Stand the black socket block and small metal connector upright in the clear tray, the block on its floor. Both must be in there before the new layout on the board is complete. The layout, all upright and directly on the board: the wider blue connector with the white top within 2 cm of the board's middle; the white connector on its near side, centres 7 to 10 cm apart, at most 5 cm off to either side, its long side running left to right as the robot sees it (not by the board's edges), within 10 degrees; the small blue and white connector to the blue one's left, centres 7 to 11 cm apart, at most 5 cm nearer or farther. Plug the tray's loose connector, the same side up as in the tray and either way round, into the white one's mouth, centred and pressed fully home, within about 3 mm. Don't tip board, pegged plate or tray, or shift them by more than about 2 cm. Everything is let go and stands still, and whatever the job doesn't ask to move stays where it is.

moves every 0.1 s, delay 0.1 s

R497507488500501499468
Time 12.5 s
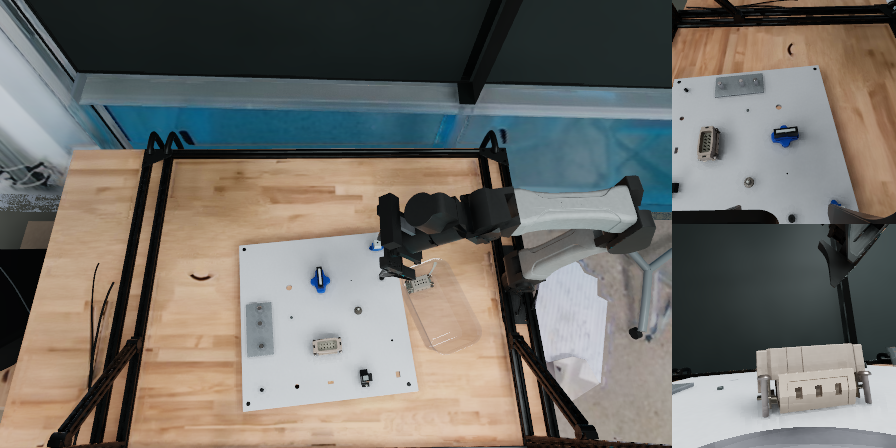C566 R524714325427568498498501600075

R494514477500501499468
R497522455500499493480
R500531442500499486500
R501543433501499479506
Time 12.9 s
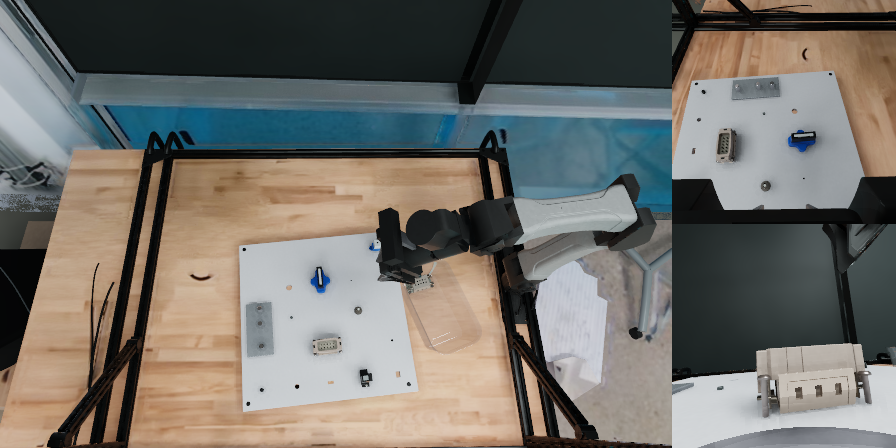C566 R523714315427568494493502600037

R502547431502499476500
R505549431503499475500
R508550432503499475500
R510546441504500478500
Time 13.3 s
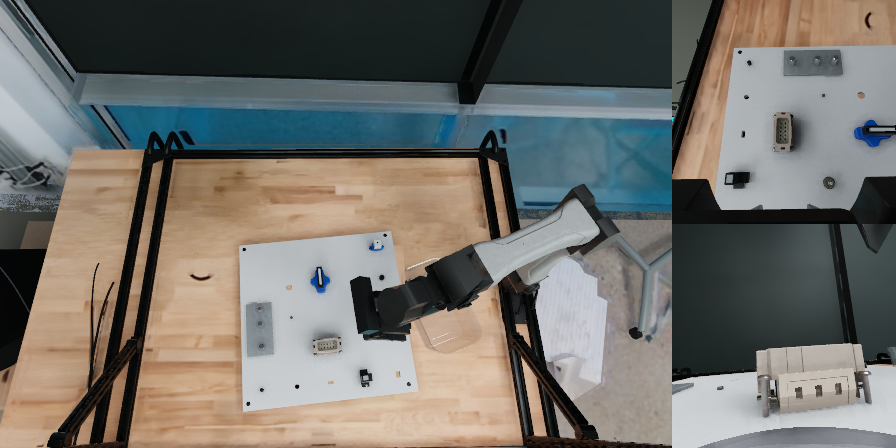C566 R521725288441580487484505599038

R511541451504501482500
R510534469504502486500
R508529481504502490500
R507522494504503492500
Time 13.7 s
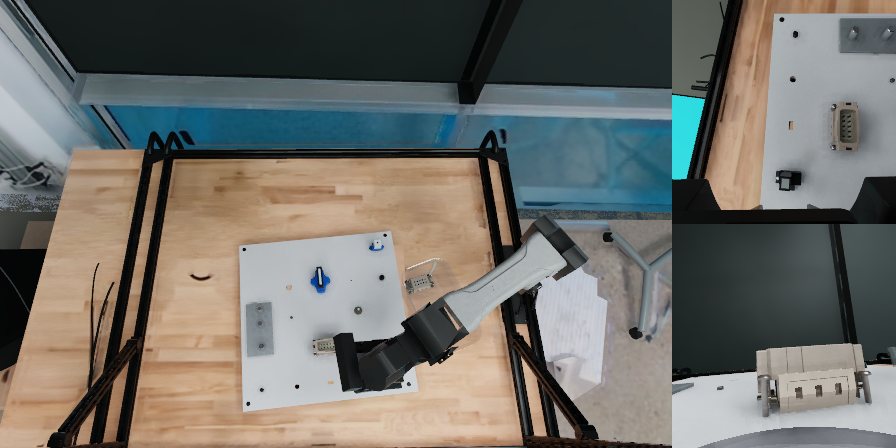C566 R521734270453587485481507598038

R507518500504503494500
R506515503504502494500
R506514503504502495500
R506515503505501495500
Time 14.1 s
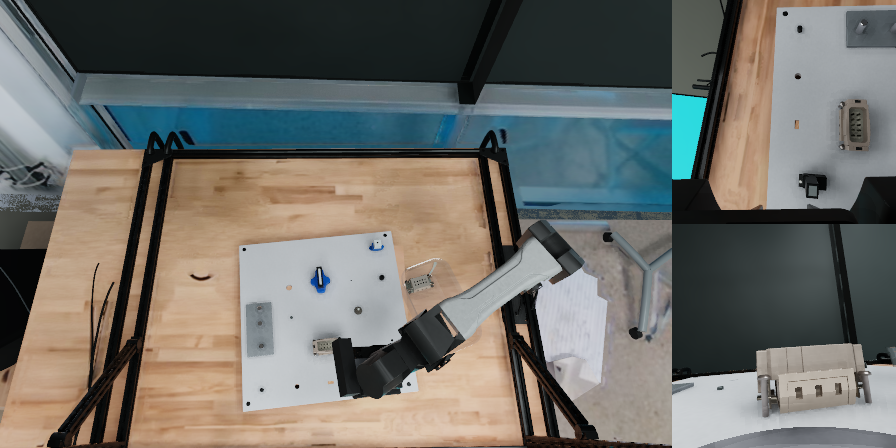C566 R521736268454587485483508598038

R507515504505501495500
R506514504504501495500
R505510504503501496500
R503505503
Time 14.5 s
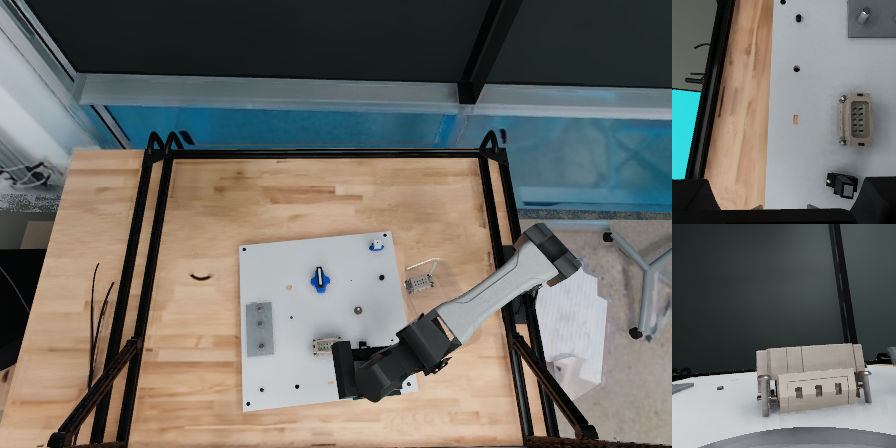C566 R522738269457589487483506598038

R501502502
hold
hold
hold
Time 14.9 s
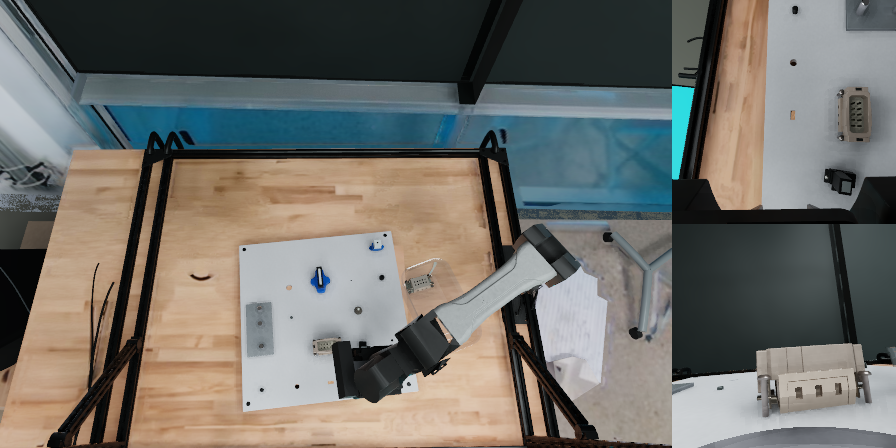C566 R523739269458590489484505599038

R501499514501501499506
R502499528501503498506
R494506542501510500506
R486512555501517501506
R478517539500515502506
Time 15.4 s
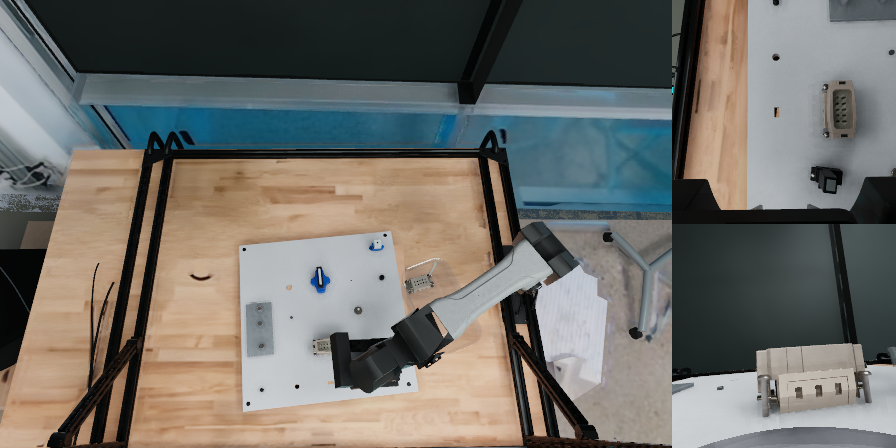C566 R523743276461592494490503599039

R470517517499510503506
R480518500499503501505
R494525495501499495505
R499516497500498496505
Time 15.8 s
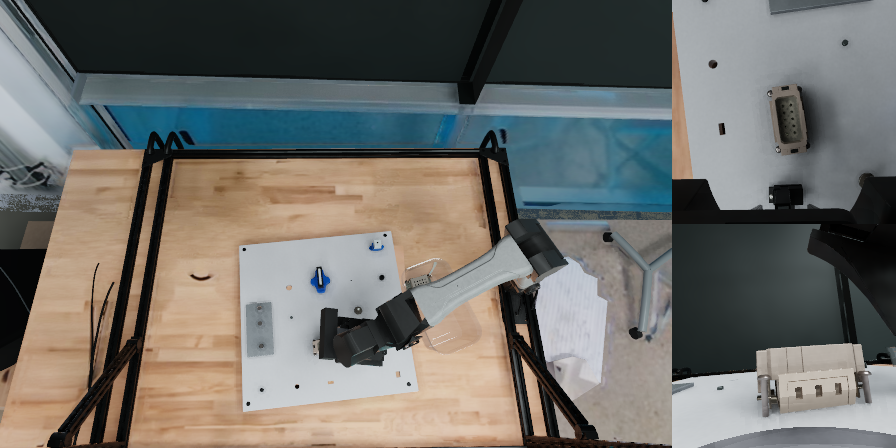C566 R518750285464593501501500600039

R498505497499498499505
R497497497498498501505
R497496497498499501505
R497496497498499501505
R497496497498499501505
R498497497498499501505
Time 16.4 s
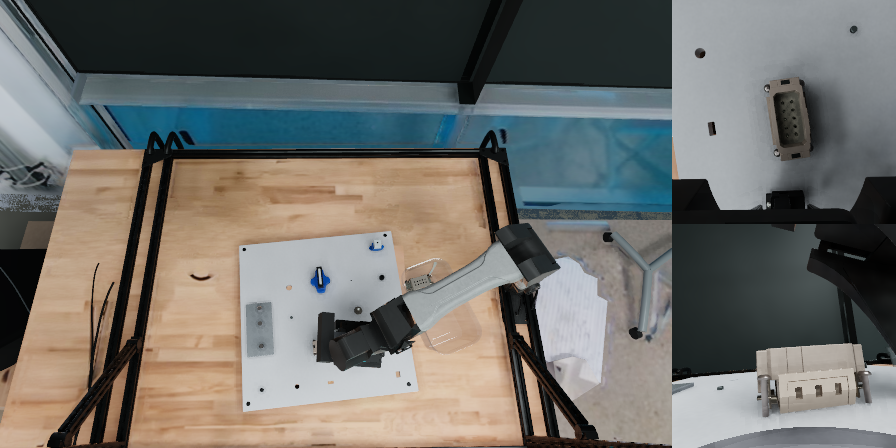C566 R518753285466594502501498600039

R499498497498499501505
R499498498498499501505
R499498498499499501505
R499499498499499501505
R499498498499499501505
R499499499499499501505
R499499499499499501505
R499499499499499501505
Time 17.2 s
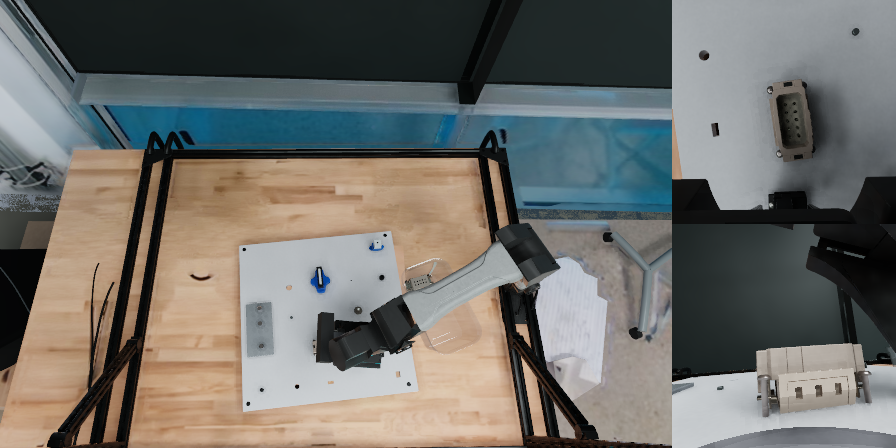C566 R518753285466594501501499600039

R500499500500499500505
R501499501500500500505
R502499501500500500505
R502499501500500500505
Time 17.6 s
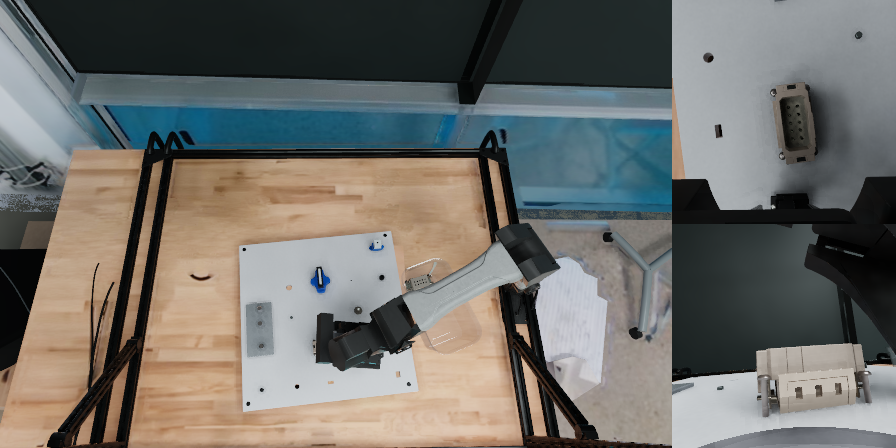C566 R517753284465594500500500600039

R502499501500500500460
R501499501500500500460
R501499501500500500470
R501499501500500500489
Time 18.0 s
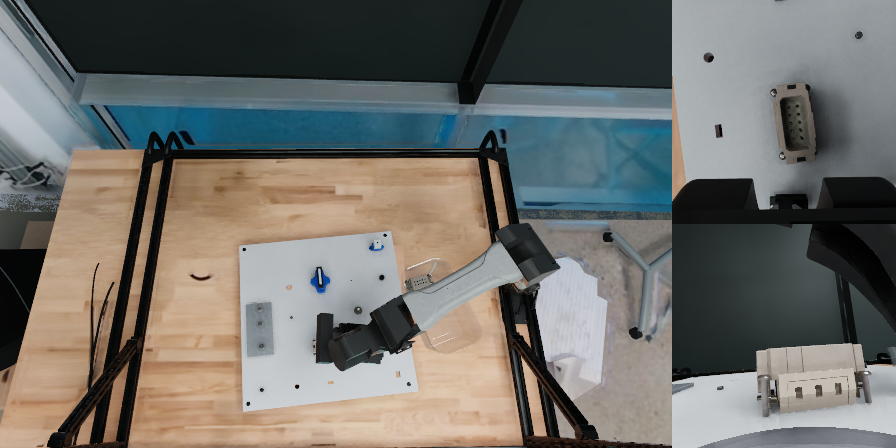C566 R517753284465594500500500600011

R502500501500500500489
R502500501500500500489
R504486501499500503490
R506473501497500506490
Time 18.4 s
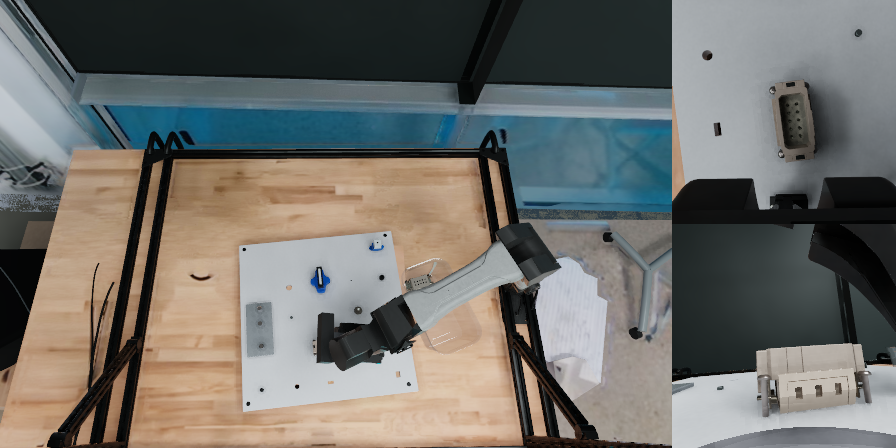C566 R518753284465594500500500600011

R527461510499501505490
R547457519501502501490
R568466527503502497490
R581478531505502493490
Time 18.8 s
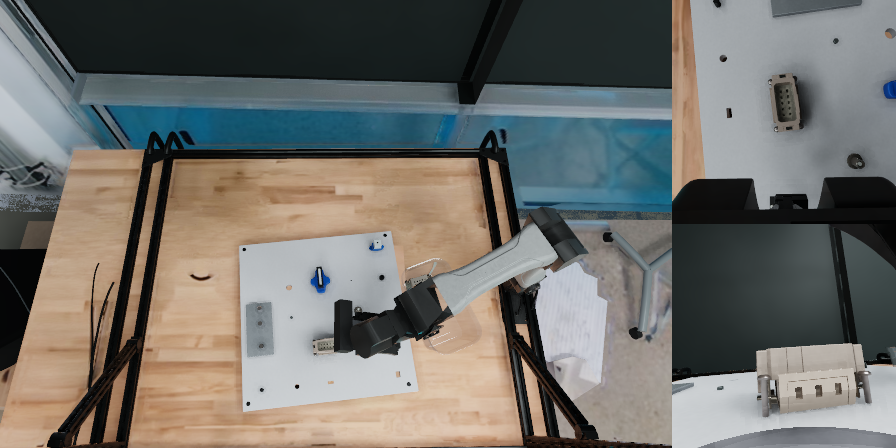C566 R525740287458591496499504600011

R588491535506503490490
R588496536507504490490
R570516529505505494490
R553535521503505498490
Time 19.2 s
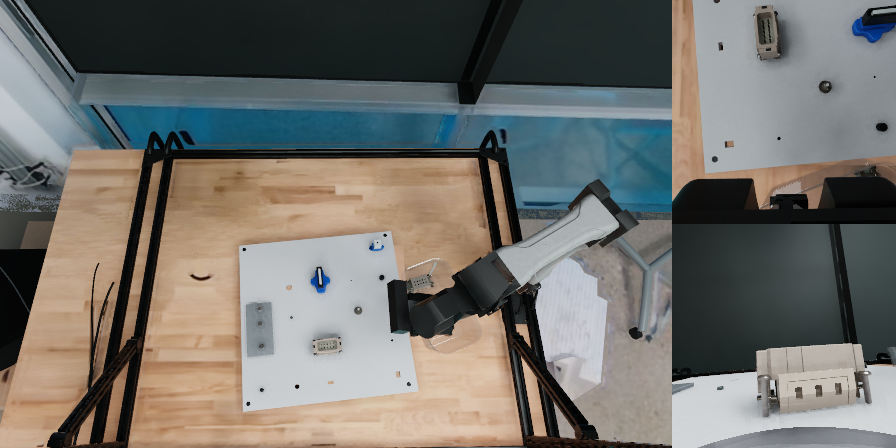C566 R551734295461592495496504600011

R529556514504505497490
R508564506504505498490
R490551498502505501490
R484538494501505504490
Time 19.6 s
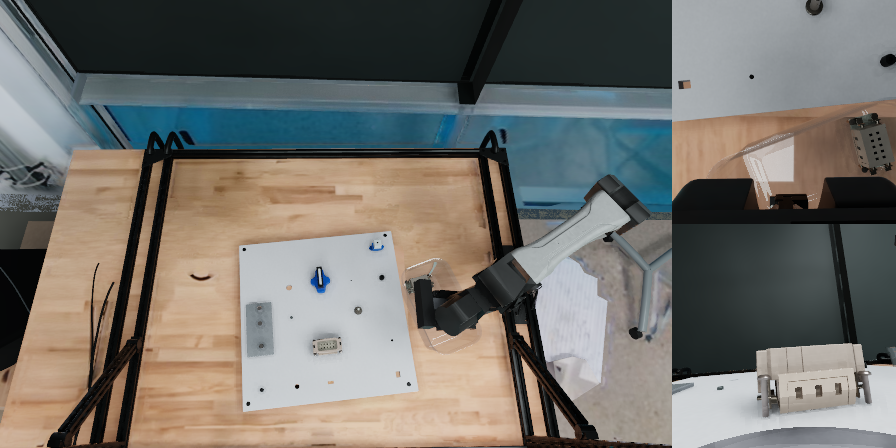C566 R566750301468595499497500600011

R484523494500504504490
R489516496500503503490
R492511498501503501490
R495509500502503500490
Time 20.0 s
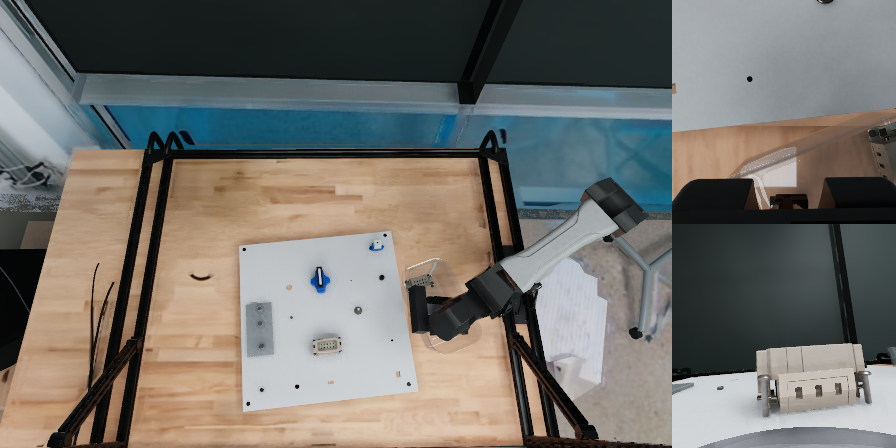C566 R564757300466594498497502600011

R497507501502503499490
R498507502502503499490
R499507502503503498490
R499507503503503498490
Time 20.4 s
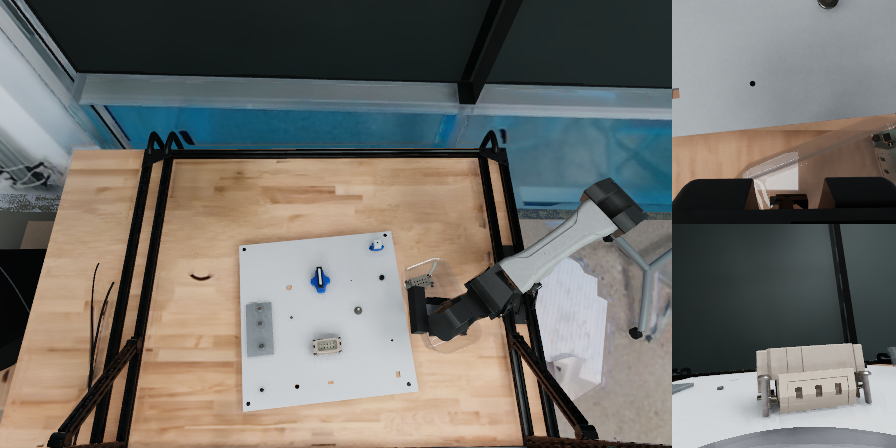C566 R563757299465594497497502600011

R499506503503503499490
R498503502502503500490
R498501502
hold
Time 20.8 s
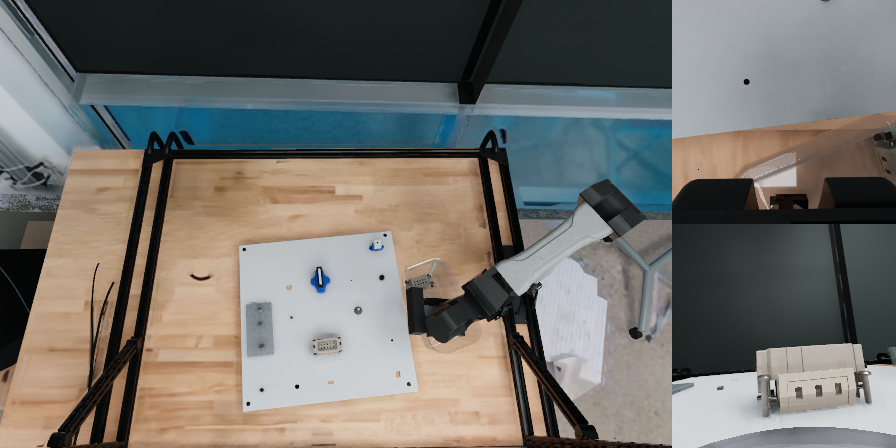C566 R563758299466594499499501600011

hold
hold
hold
hold
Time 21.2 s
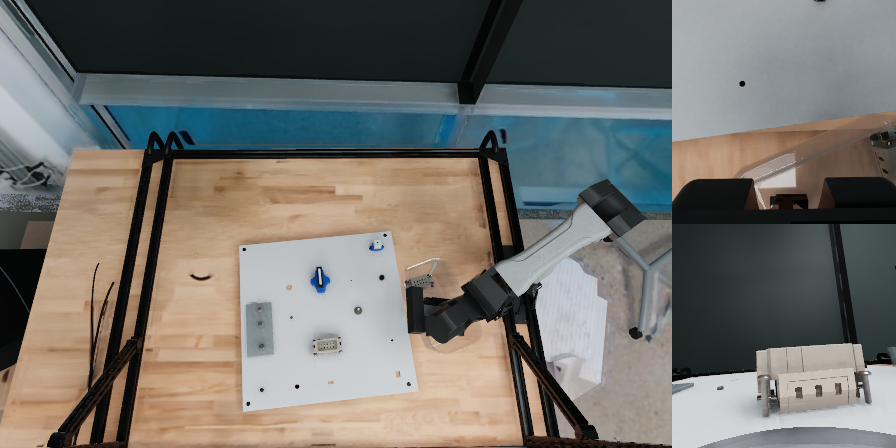C566 R563759300466594501500500600011

R500499499500499500528
R500498499500499500528
R500482499499499501526
R500466499499499501506
R494445500
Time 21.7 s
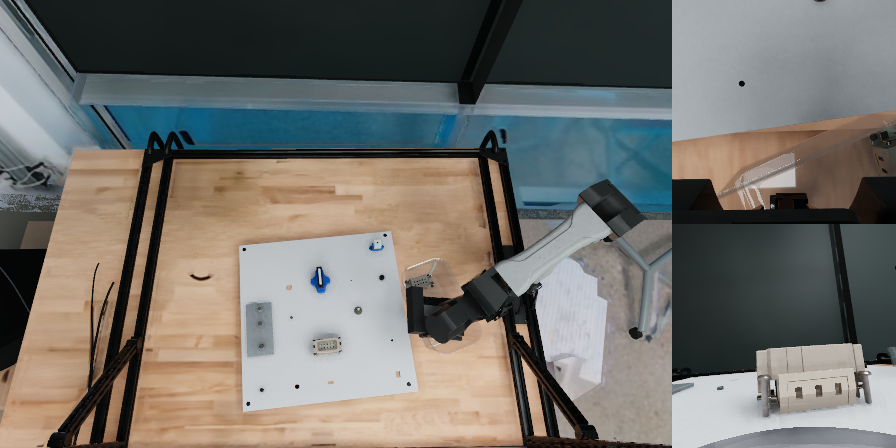C566 R563758300467594501500499600037

R488428501498498501500
R458439505497497506500
R434459512497496509500
R423486517499494508500
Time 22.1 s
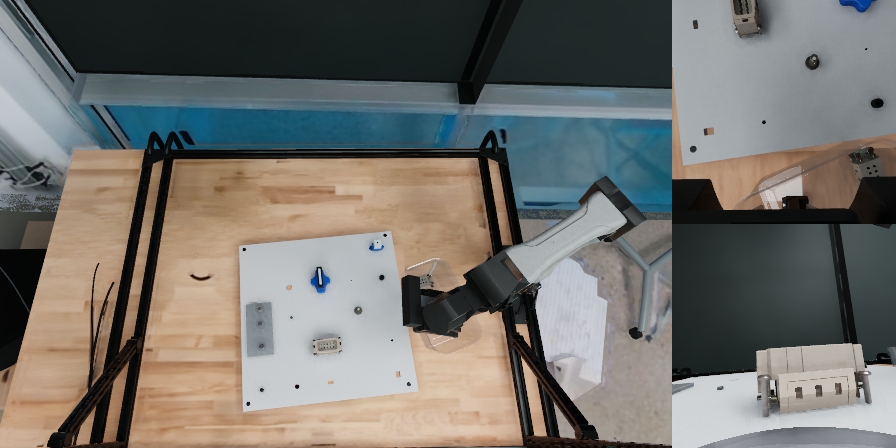C566 R552739299458591499503503600037

R419500515499491507500
R425500508497489509500
R428495503496489511500
R451497500497491507500
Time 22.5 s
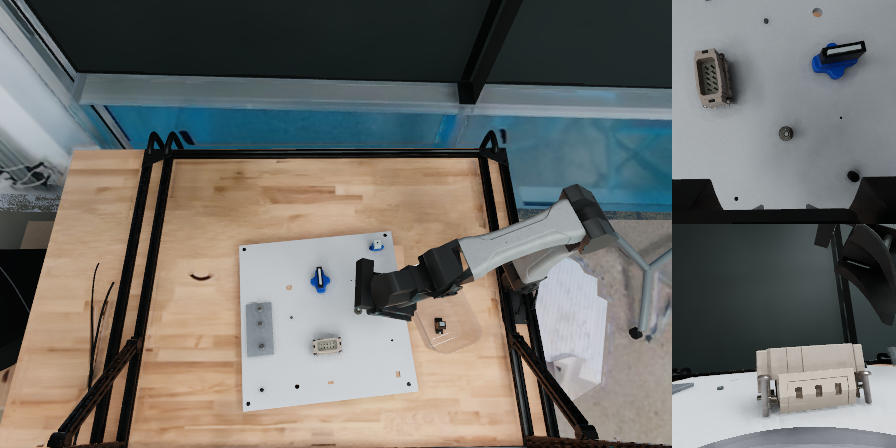C566 R532742306457590501504500600037

R472503500499494502500
R488503499499495500500
R495500499499496499500
R495495498498496501500
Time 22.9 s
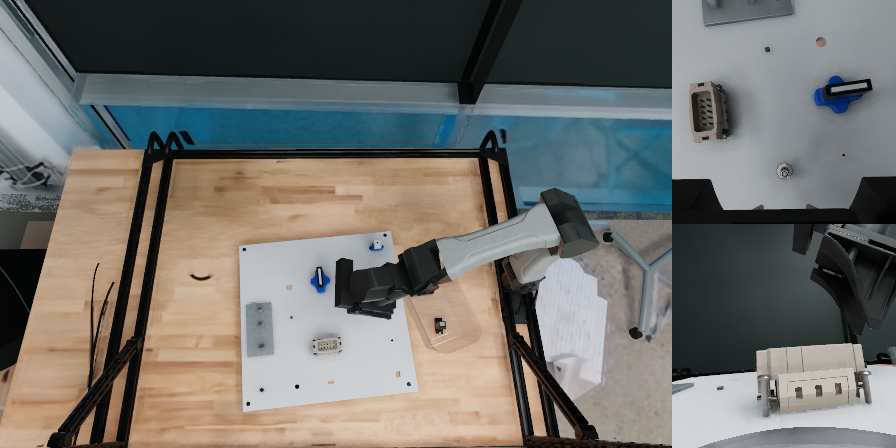C566 R521744308454589500501500600037

R494494498498496501500
R494494498498496501500
R494494498498496501500
R495494498498497501500
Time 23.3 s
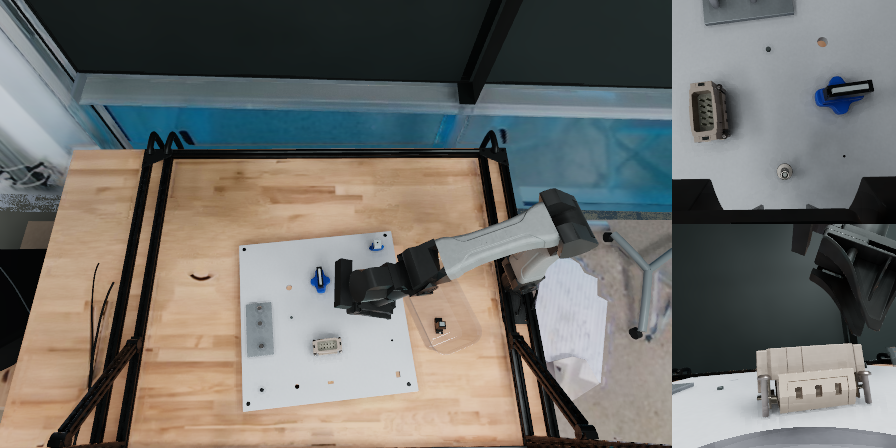C566 R521744308454589500500500600037

R498496498
hold
hold
hold
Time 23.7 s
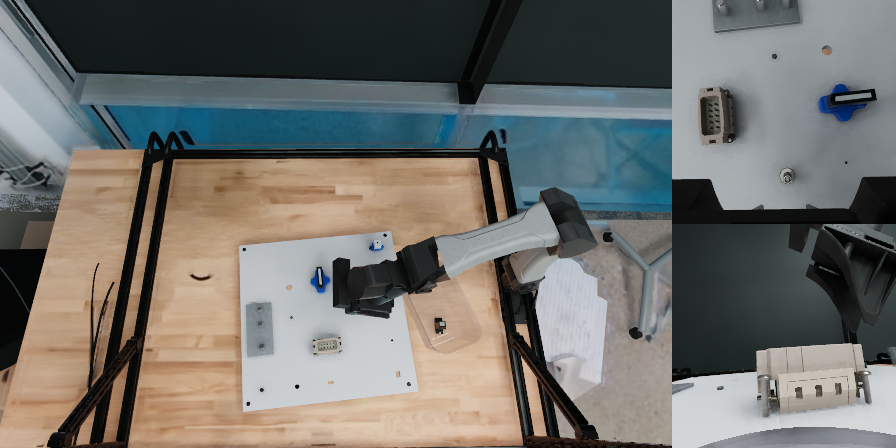C566 R520743307454588497497502600037

hold
hold
R496509502501500496500
R492517503502500493500
R487527503502500491500
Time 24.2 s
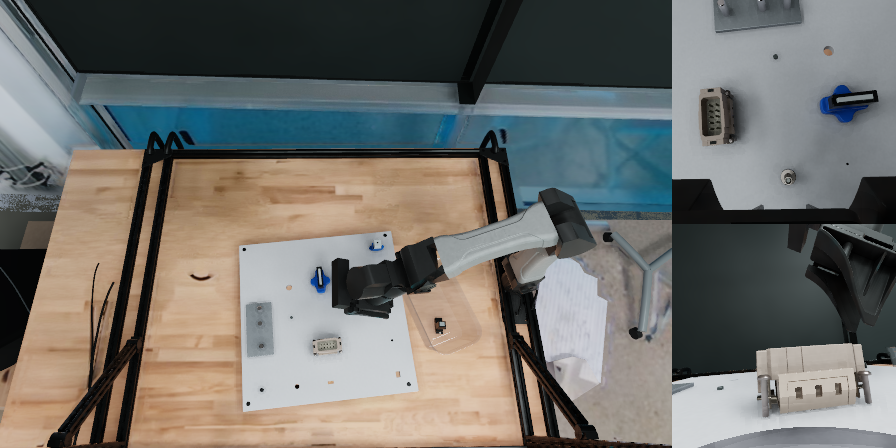C566 R518744307454589497497502600037

R489533502502500490500
R497530501502500491500
R501525500502501492500
R503513500501501496500
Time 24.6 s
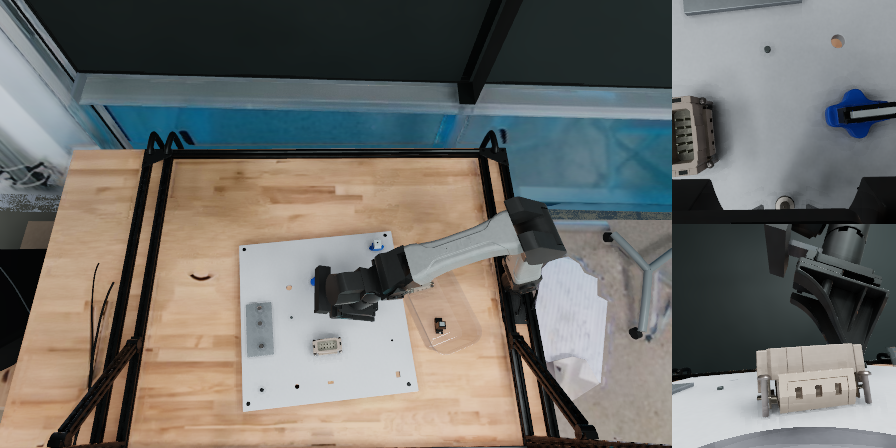C566 R515754308463593499498500600037

R502506500
hold
hold
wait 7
R501500500500500500463
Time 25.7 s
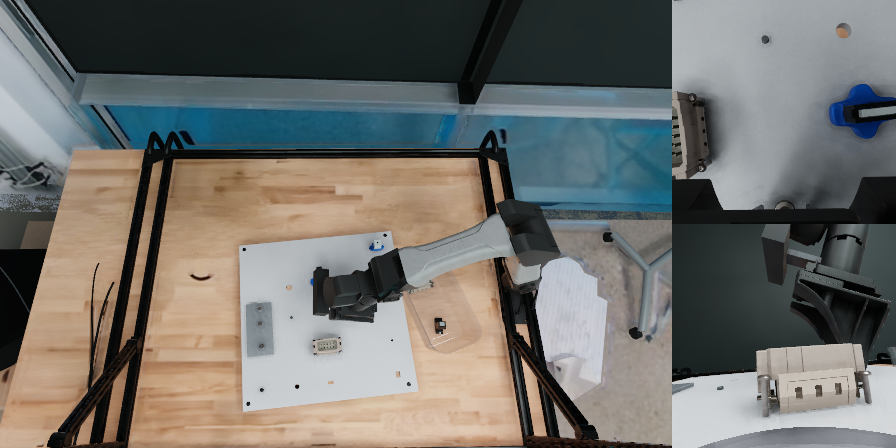C566 R515756308465594499498500600037

R501501500500500500463
R502501499500500499474
R501501500500500500485
R501500499500500500485
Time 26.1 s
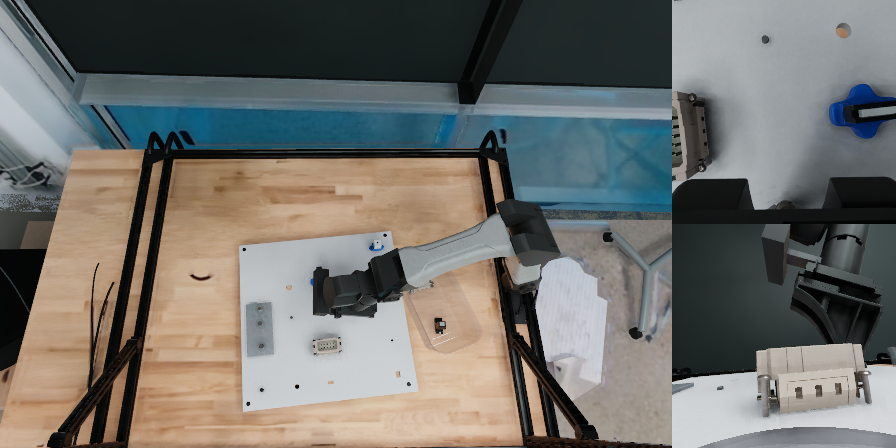C566 R515756308465594499498500600015

R501500500500500500485
R503488500500500503490
R504475501499500507490
R518457502499501508490
R528440504499502509490
R550447507500502505490
R571466511502501499490
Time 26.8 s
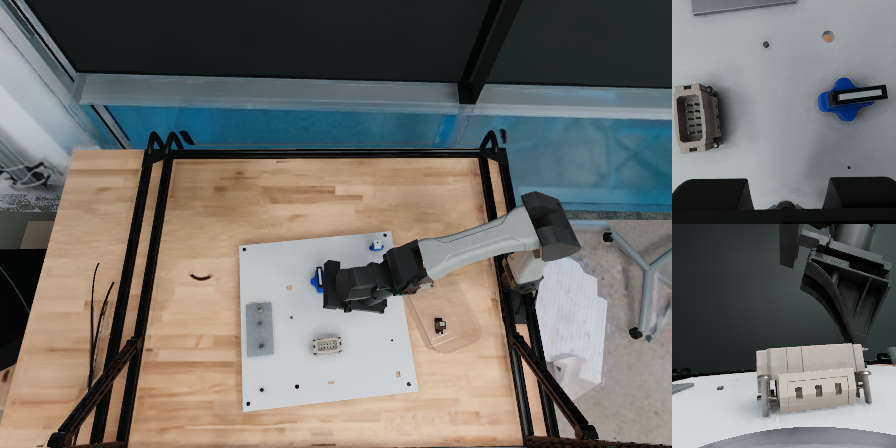C566 R519745308458591498499502600015

R589493514504501492490
R594509516505501488490
R580520512504501492490
R564526509503501498490
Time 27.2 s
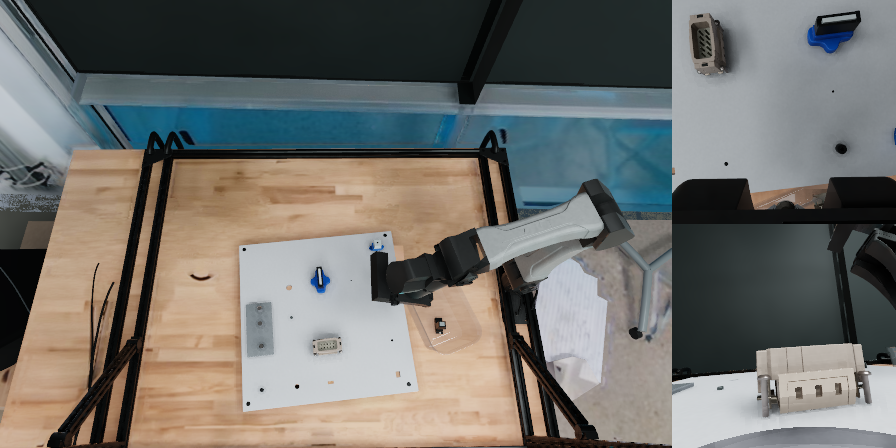C566 R544742311462592498499502600015

R539538506502502500490
R518546504502502500490
R498538502502502503490
R488528499501501506490
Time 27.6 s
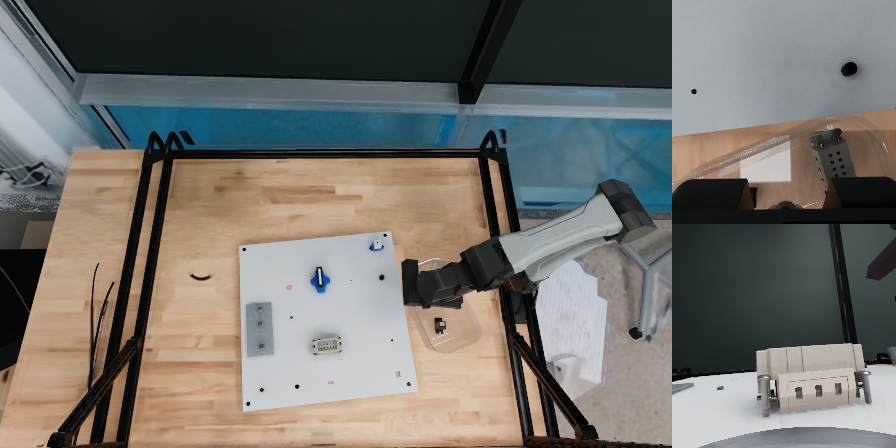C566 R562755313470595500499499600015

R485516497500500507490
R487509497499499505490
R490504498499499504490
R493502499500499503490
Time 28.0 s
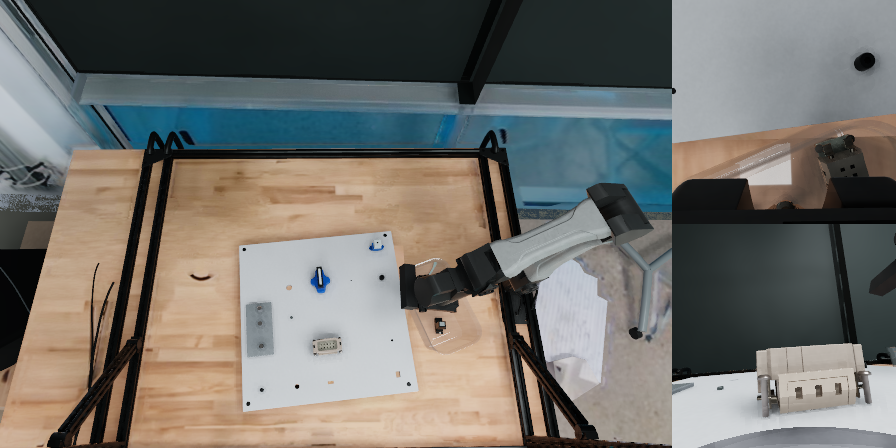C566 R560761313468595500500500600015

R496502499
R497502499
R497501500
R498501500
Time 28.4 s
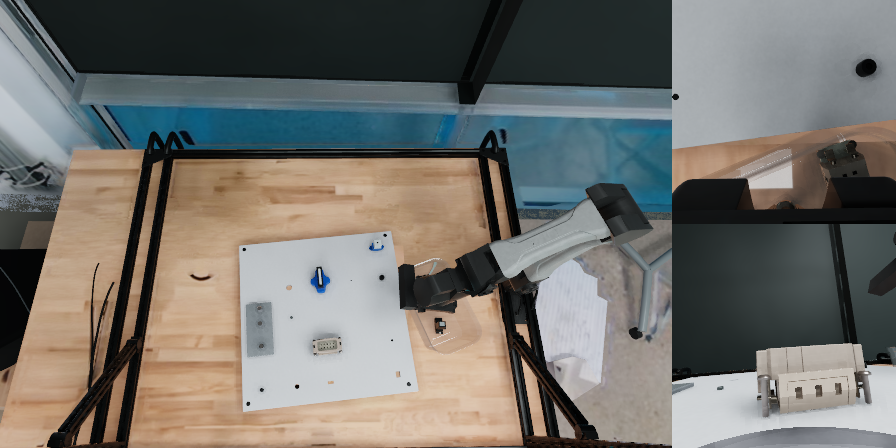C566 R559761312466594500500500600015

R498501501
hold
hold
hold
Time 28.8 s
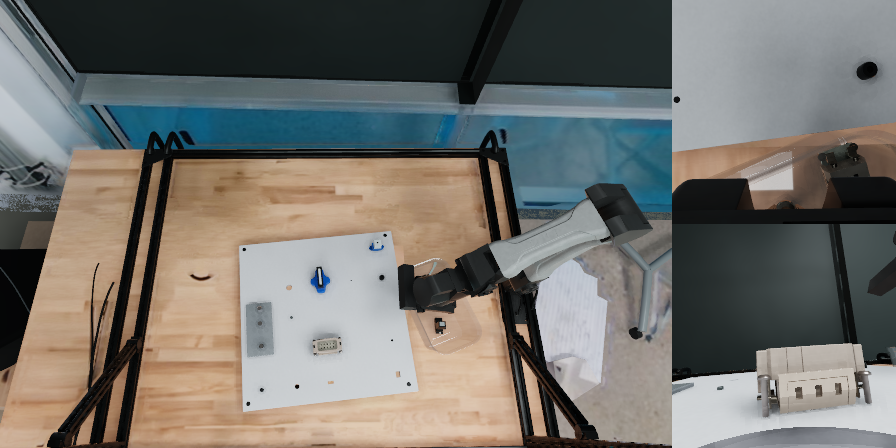C566 R559761312465594499500501600015

hold
hold
R500499501501499500518
R500498501501499500518
R500483501500499501517
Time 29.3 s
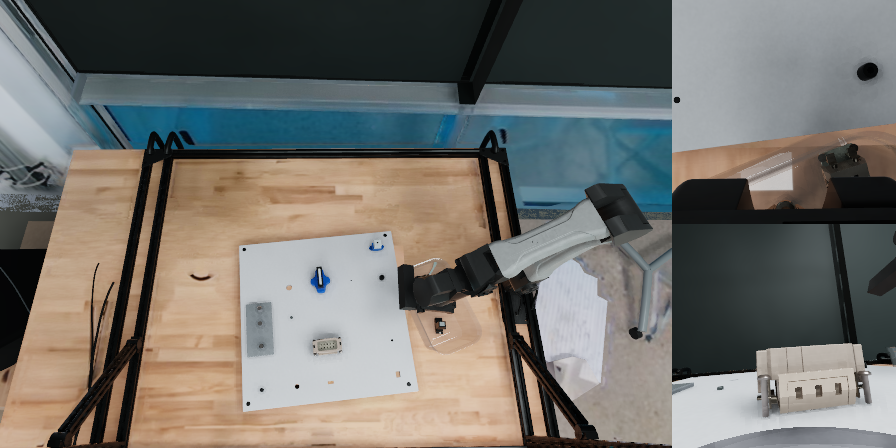C566 R559762312465594499499500600022

R499469500
R499446501
R496426500499499503500
R477431505499498502500
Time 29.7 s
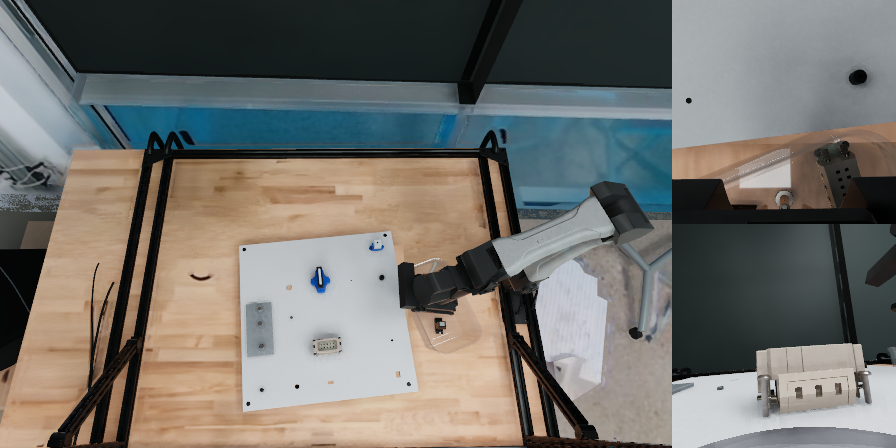C566 R558754312465594499498500600030

R463447511500496498500
R441471517500495499540
R425487516499493502540
R420493513498491505533
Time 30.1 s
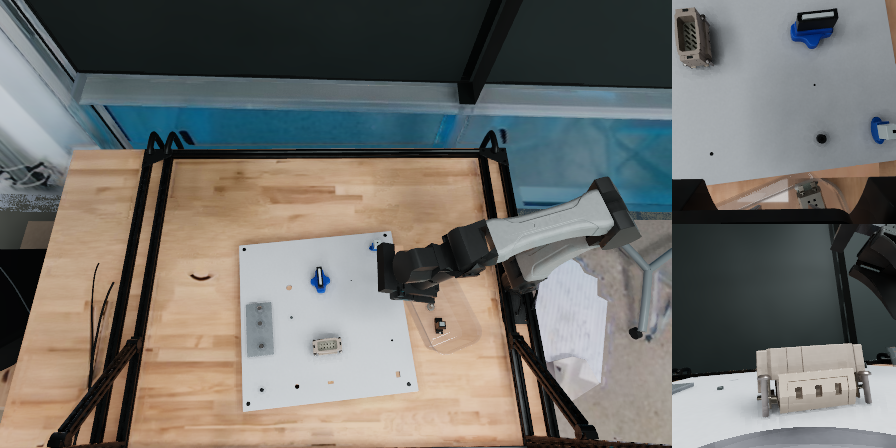C566 R544738315460592501499499600041

R414490510497490508512
R417489510497490508505
R423490511497491506505
R437492510497492503505
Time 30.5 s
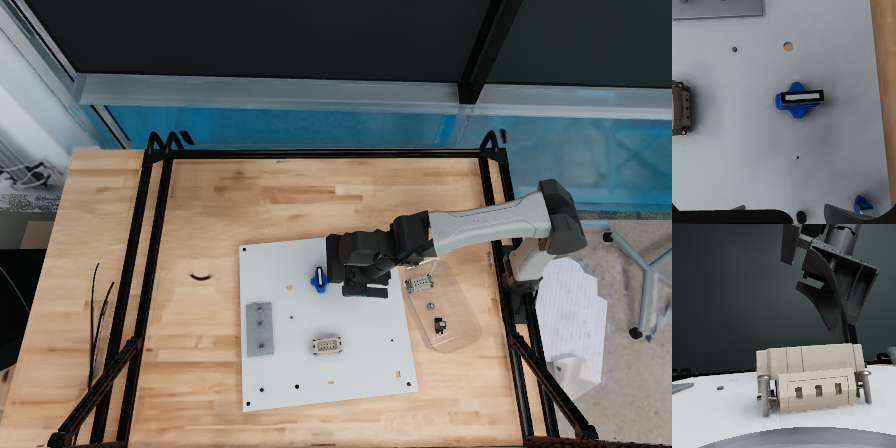C566 R516740322460592500493497600068

R449494508497494500505
R467496504497496499505
R479498502498498499505
R493498500498498498505
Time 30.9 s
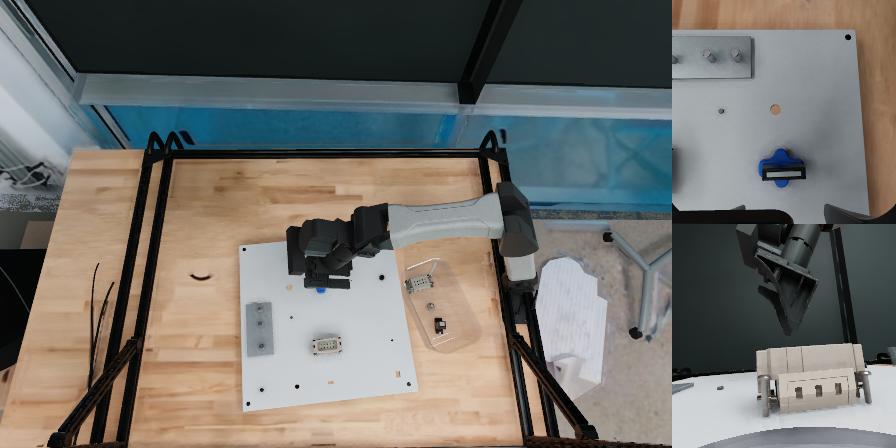C566 R498740326456590499489496599068

R499498499497499498505
R501496499497499498505
R502496499497499498505
R502495499497499498505
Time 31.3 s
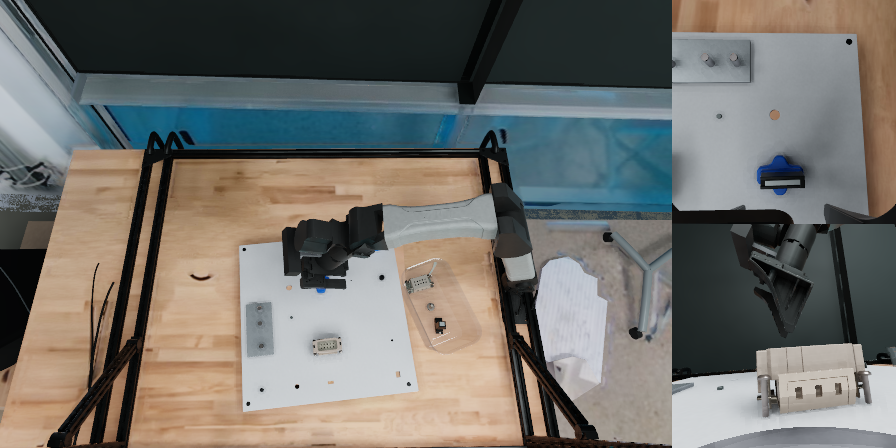C566 R497740326456590499488496599068

R501495499497499498505
R501496499497500499505
R501499499498500499505
R502501499499500499505
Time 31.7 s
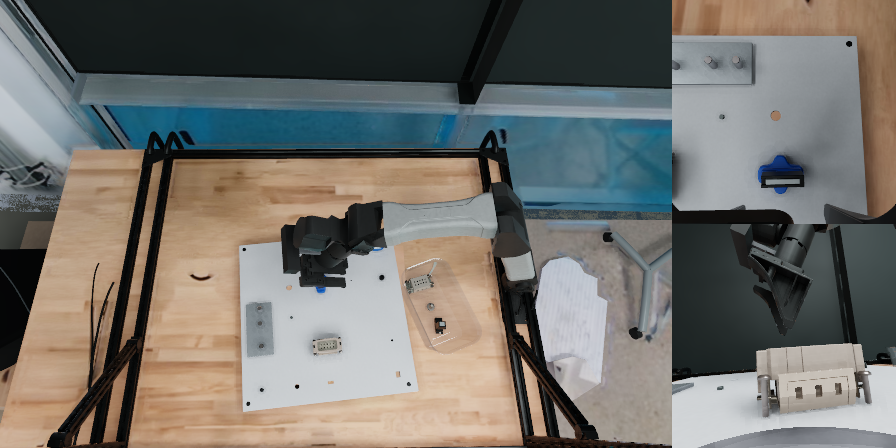C566 R496739326457590497488498599068

R501501499500500499505
R500501499500500500505
R499500500500500500505
R499499500500500501505
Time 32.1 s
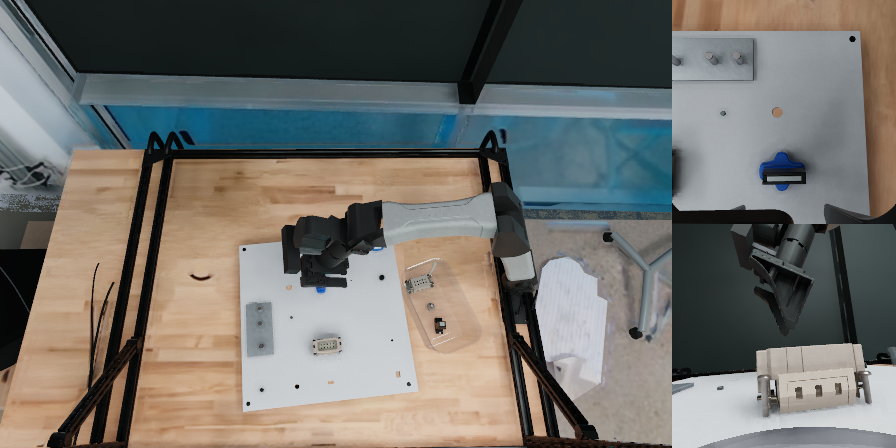C566 R497739326458591496488499599068

R499499500500500501505
R494508499500501499505
R490516497501502497505
R485526497501502496505
R484532497501502495505
R491529500501502495505
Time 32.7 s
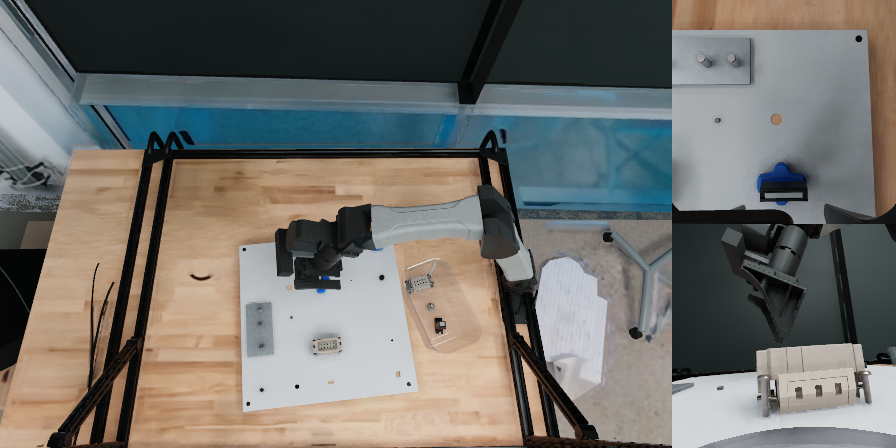C566 R494745325461592496488499599068

R495523500500501496505
R498510500500501498505
R497502499500501500505
R497498498500501501505
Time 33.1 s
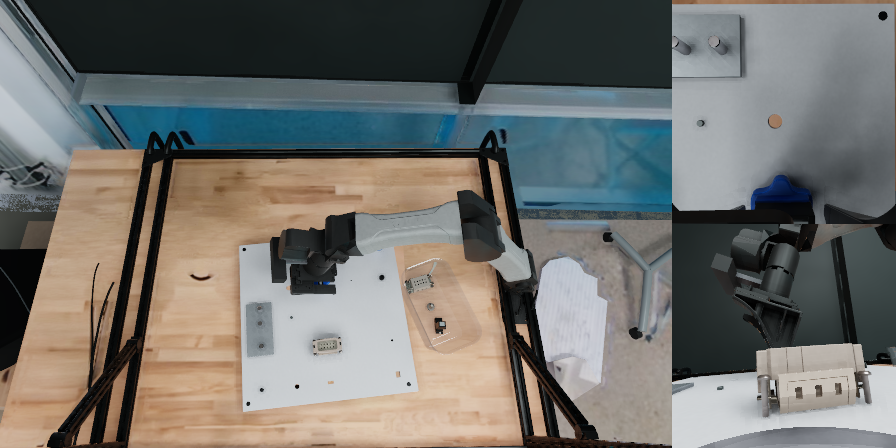C566 R493752325467594496488500599068

R498498498500501501505
R499500498500501501505
R499500498500501501505
R499500498500501501505
R499500499500501501505
R499500500500501501505
R499500500500501501460
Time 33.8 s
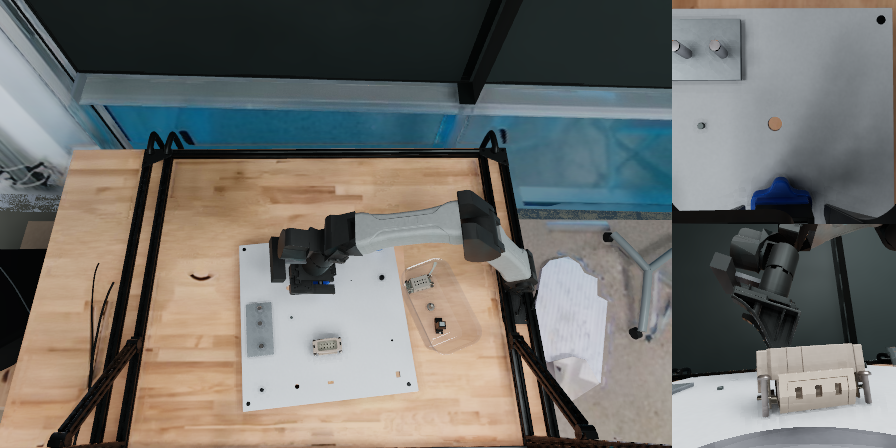C566 R493752325466594496488500599068

R499500500500501500460
R499500500500500501460
R499500501500500500460
R500500501501500500460
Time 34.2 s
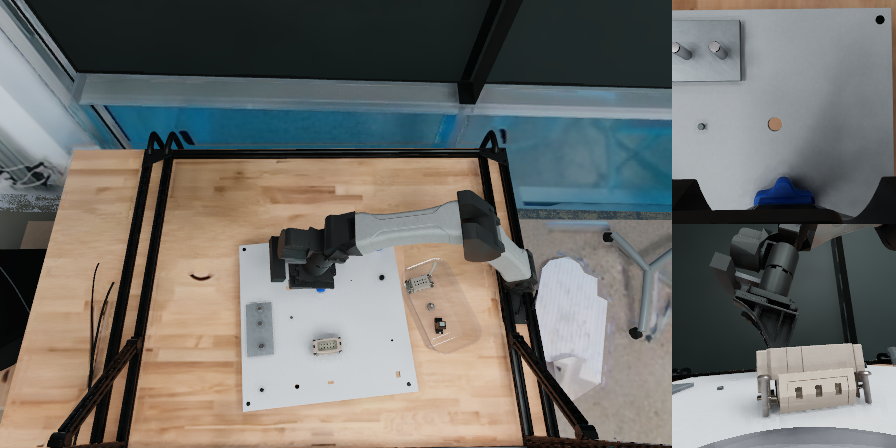C566 R492752325466594496488500599045

R500500500501500500460
R501486498500499503490
R503472496500499506490
R506458477500500507490
R508444458501502508490
R507461446500502508490
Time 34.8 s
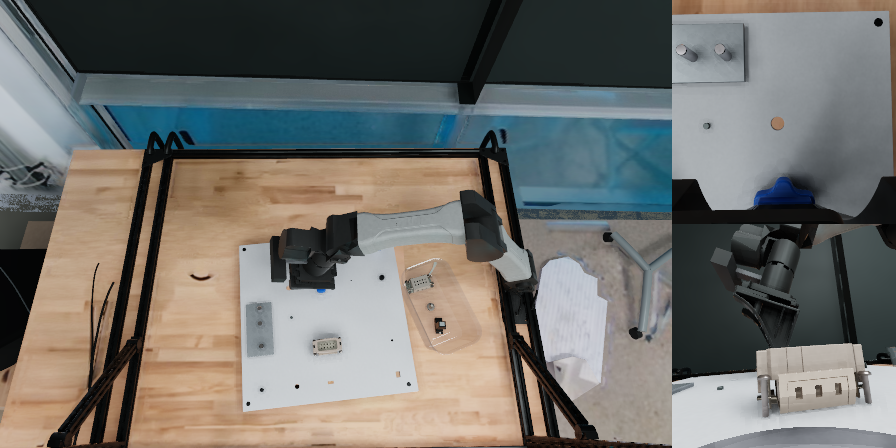C566 R493749323465593496489500599045

R505484444500502507490
R505509467501503502490
R502526488502504497490
R501522505503504495490
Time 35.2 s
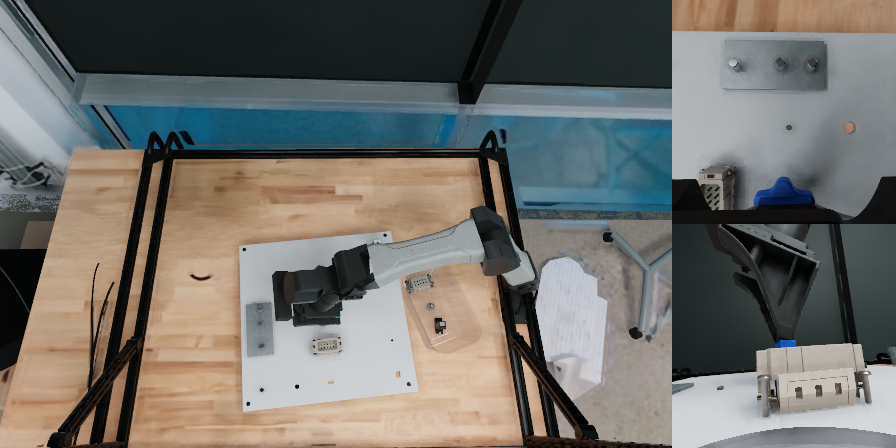C566 R495746304461592493485501599045

R501518509502502494490
R502512509502501495490
R501505508502501497490
R501500507
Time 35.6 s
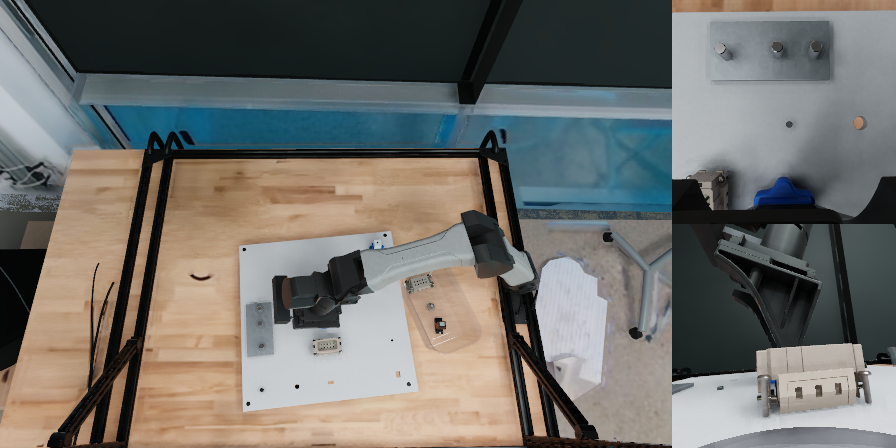C566 R495752304465594495487501599045

R501500505
R501499505
R501499505
R501500505
R501501505
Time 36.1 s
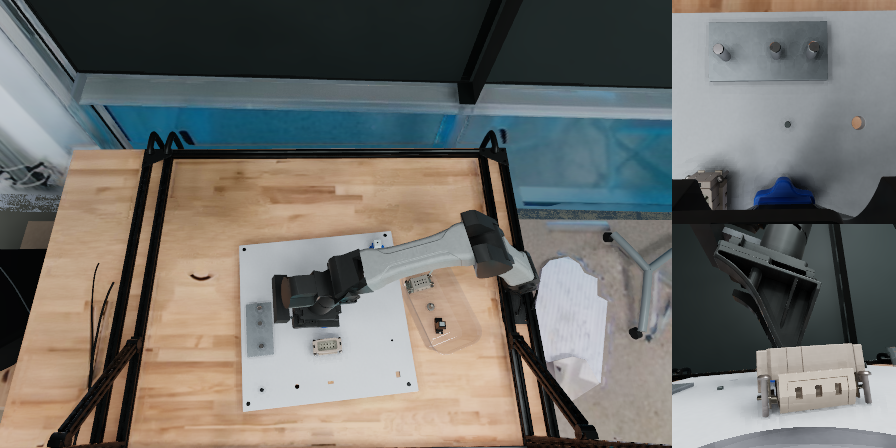C566 R495751304465594495487501599045

R502501504
R501501503
hold
hold
